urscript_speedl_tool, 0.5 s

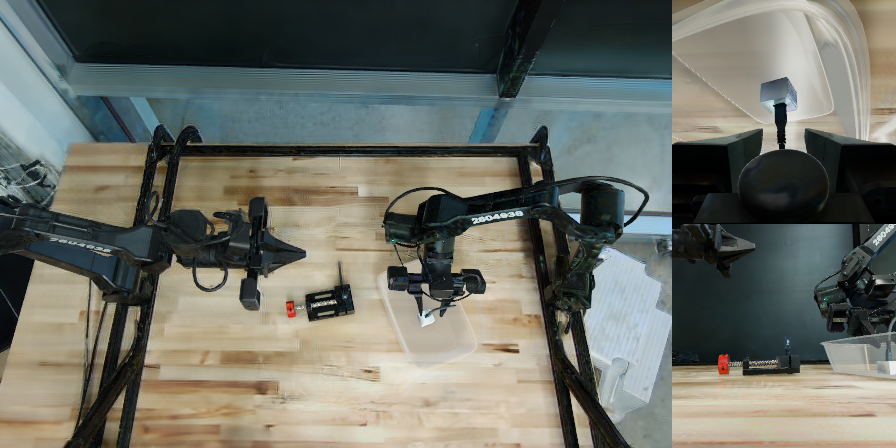R 186 973 250, -3 74 -67, 100 0 -4, 37. Camera 1029, -1 91 42, 100 1 0

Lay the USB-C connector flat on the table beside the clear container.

speedl(in_tool([0.001, -0.001, 0.003, -0.01, -0.01, 0.00]), a=5)
rq_move(195)
